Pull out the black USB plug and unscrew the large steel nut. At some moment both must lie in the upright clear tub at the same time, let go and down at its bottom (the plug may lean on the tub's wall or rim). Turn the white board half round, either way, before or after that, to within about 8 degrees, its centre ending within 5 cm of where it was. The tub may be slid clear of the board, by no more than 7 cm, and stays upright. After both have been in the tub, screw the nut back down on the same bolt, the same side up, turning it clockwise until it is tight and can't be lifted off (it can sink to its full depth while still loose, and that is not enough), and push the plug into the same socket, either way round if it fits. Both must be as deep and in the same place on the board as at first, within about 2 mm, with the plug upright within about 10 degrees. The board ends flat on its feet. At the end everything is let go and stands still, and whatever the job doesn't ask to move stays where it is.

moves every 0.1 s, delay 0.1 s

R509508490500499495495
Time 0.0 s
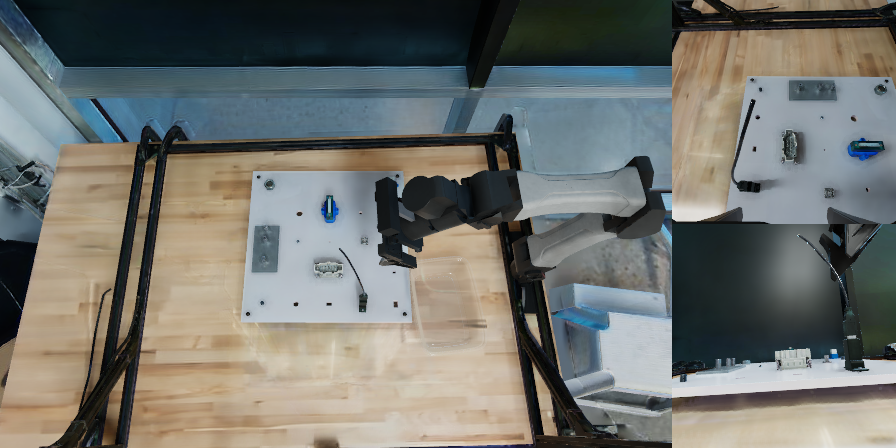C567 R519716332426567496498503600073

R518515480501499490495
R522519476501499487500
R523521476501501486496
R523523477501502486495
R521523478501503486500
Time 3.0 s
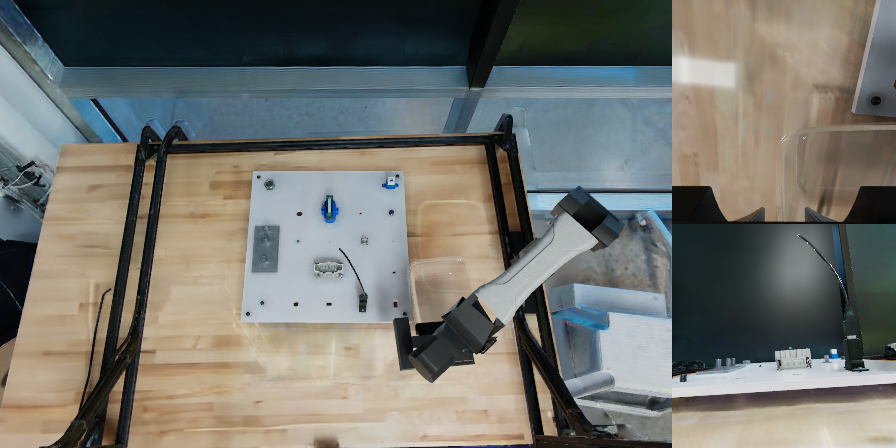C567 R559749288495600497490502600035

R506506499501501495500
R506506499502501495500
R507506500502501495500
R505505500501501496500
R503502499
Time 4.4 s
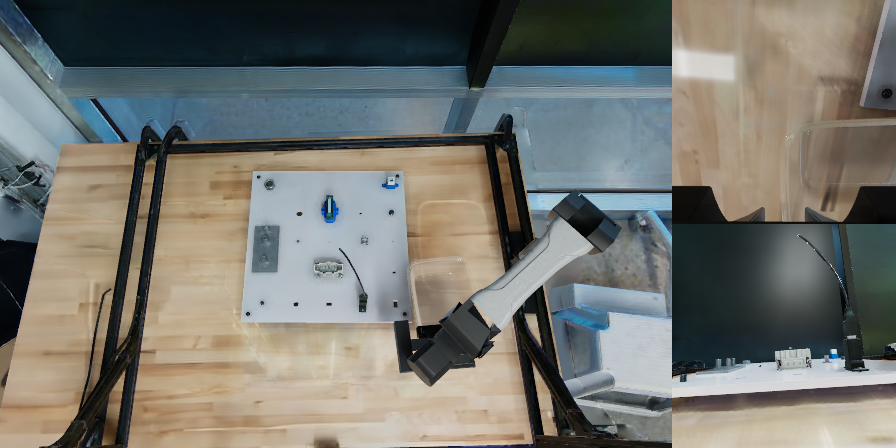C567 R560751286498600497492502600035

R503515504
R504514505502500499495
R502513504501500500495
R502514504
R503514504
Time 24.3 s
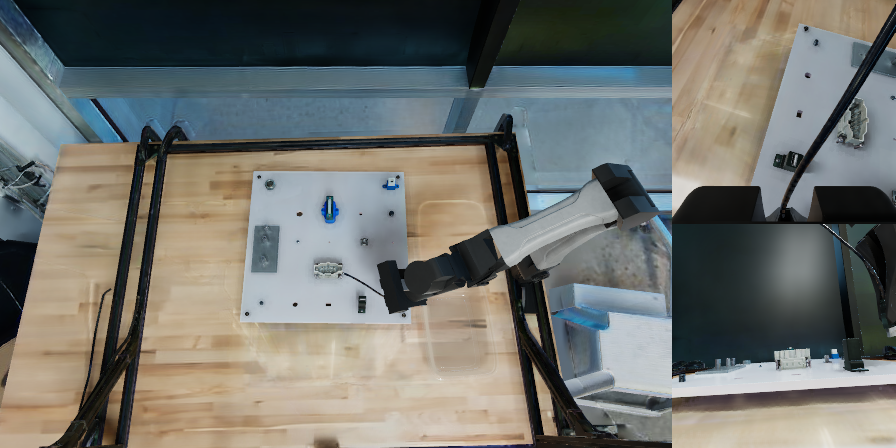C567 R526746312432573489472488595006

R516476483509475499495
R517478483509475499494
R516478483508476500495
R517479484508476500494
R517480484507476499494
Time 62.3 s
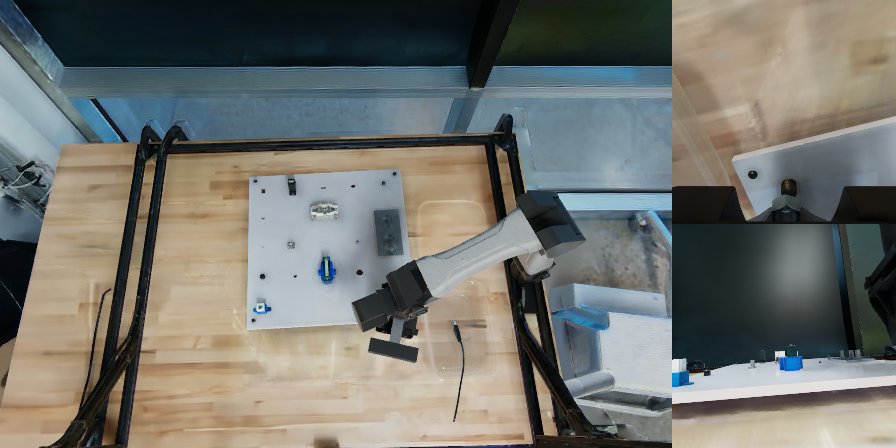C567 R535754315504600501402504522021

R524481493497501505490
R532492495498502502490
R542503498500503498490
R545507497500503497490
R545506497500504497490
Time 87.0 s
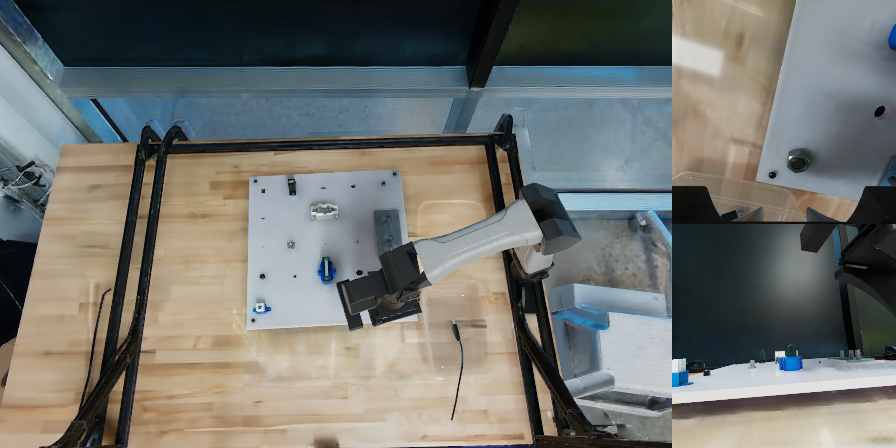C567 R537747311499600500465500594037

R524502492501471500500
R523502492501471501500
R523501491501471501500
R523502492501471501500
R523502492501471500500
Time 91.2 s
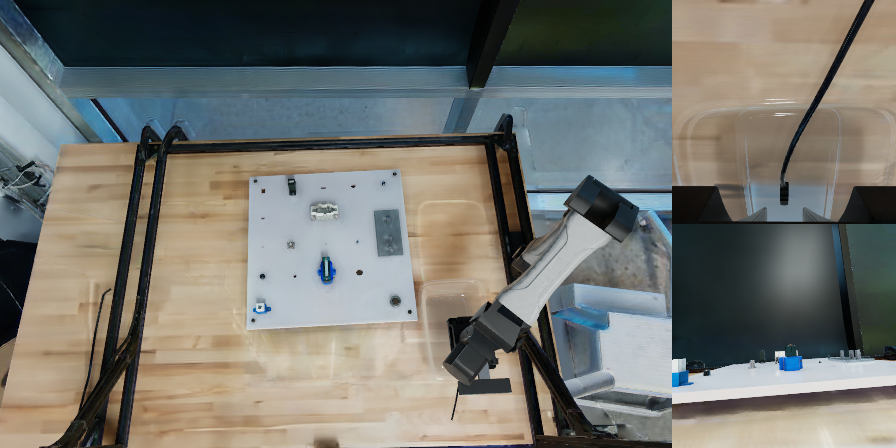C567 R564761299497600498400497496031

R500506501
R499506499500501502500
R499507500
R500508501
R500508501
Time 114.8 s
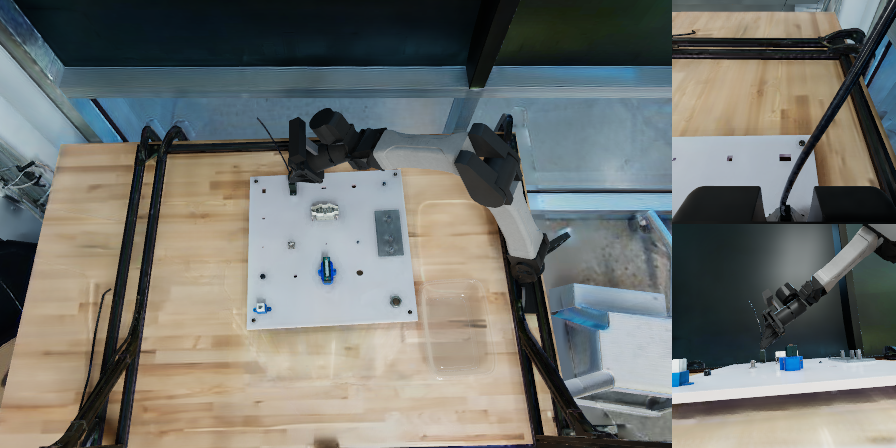C567 R469750386415552496496501600006

R501496500
R501496501
R501496501
R500494500500501500514
R500492499500501500507
R499492499500501500524
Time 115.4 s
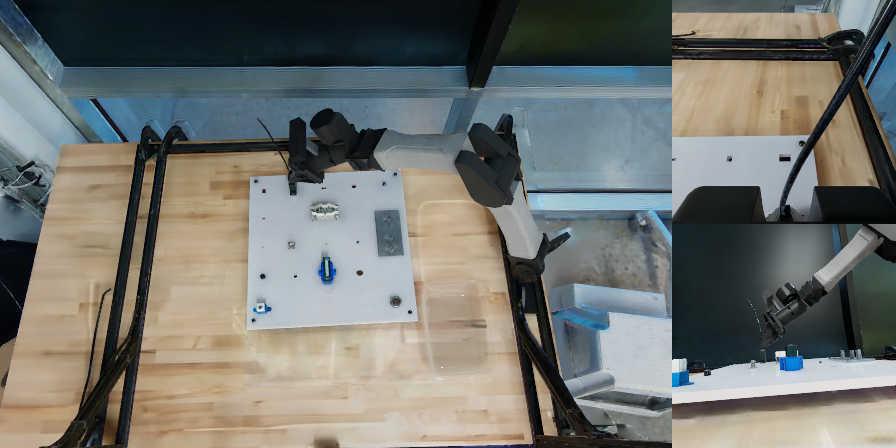C567 R470750386415553496496502600019

R498490500501501501512
R497490501502501502510
R497490501
R497490501
R497488501502501502500
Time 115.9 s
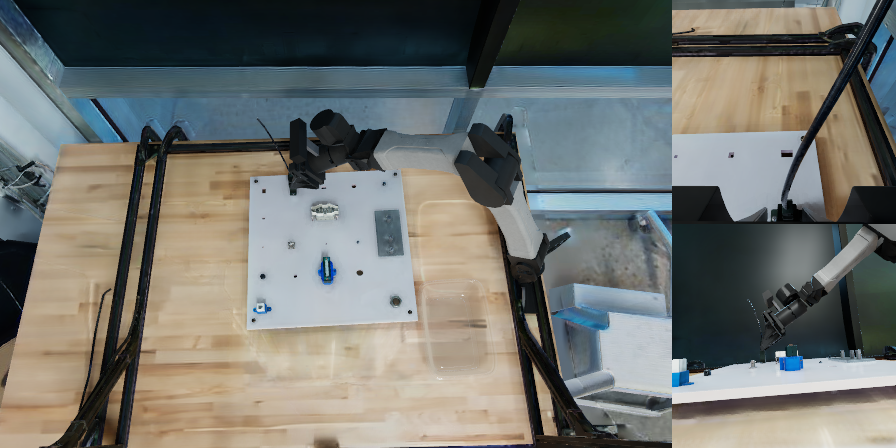C567 R470751386415553496496503600030

R497488501502500502500
R497488501502500502505
R497488501502500502505
R497488501502500502500
R497488502502500502500
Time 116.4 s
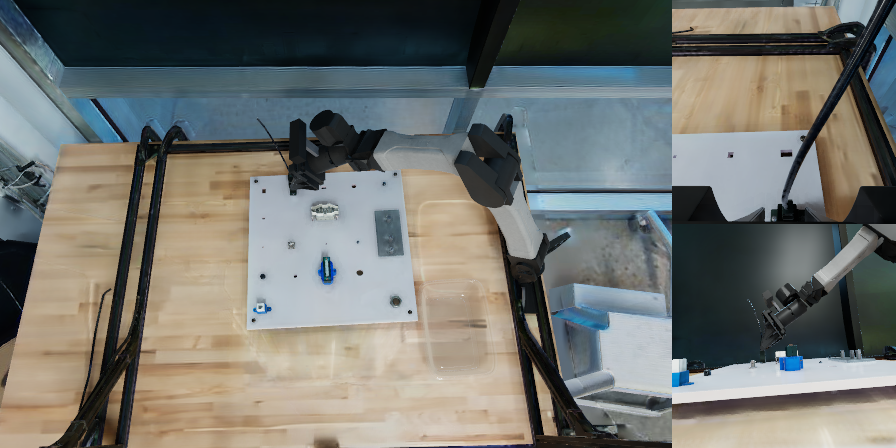C567 R470751386416553496497502600035

R497488502502500502500
R497488502
R507486502501500502507
R516485501501500502507
R527485501500499501518
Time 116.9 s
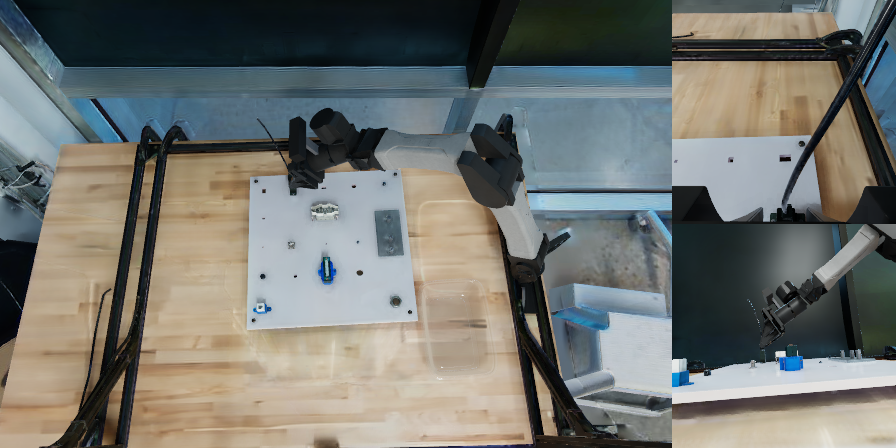C567 R470745386414551498497500600042

R532493499499499499513
R530503502498499497506
R537503503498499496517
R544499502497499496520
R535501502498499497509
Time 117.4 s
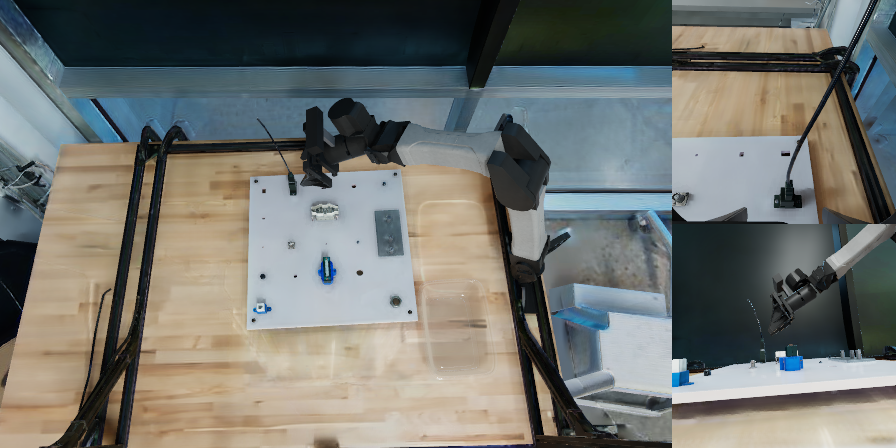C567 R481737385414551498498499600076

R520503503
R510513500498498498500
R509522499497498496500
R509523499496498496500
R509522499496499496500
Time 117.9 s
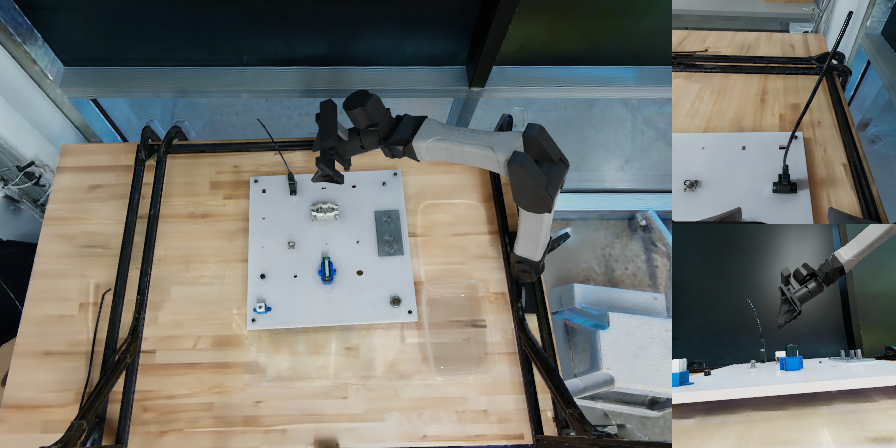C567 R484733386413549498497498600074

R507518501497499496500
R504512501
R501509501
R500509500
R500509500
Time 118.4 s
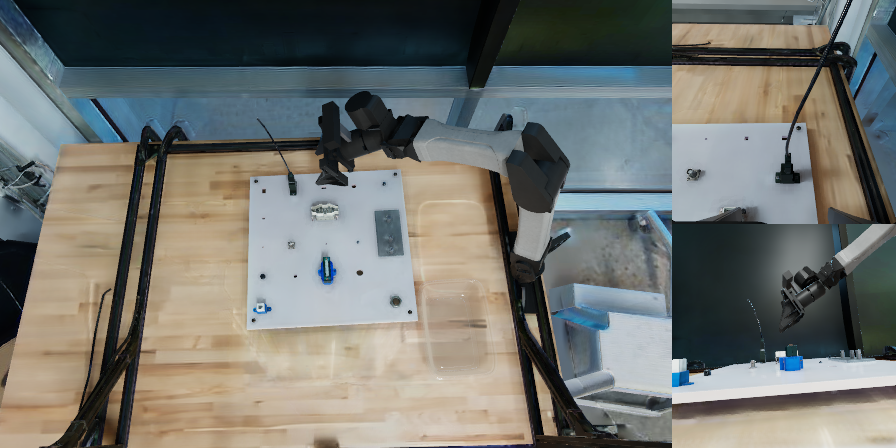C567 R486735386414550497496500600074

R500509501
R501507501
R500503501
hold
hold
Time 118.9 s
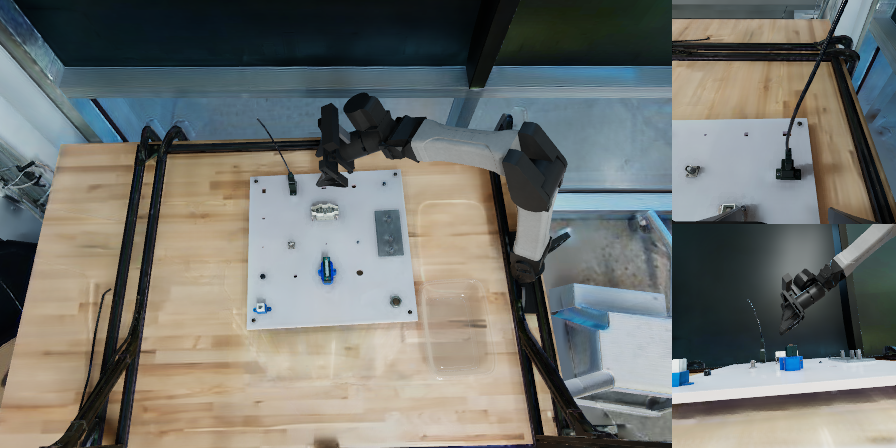C567 R486738386414552496496501600074

hold
hold
hold
hold
hold
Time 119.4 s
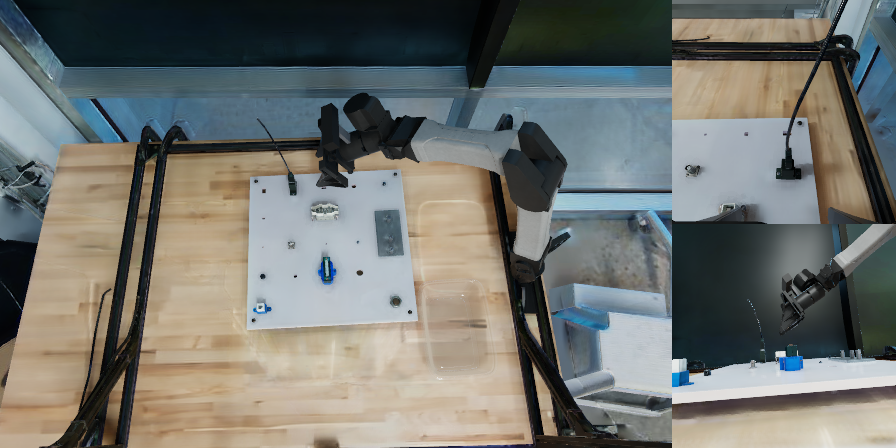C567 R486738386415552496496501600074

hold
hold
hold
hold
hold
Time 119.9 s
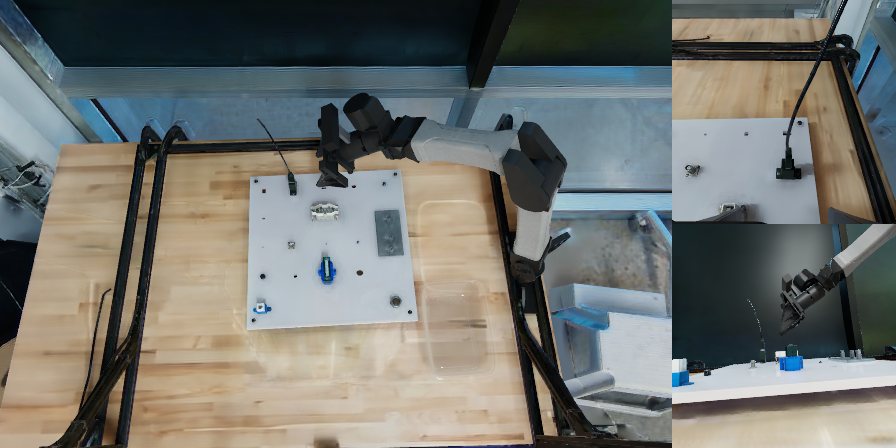C567 R486738386415552496496501600074

done
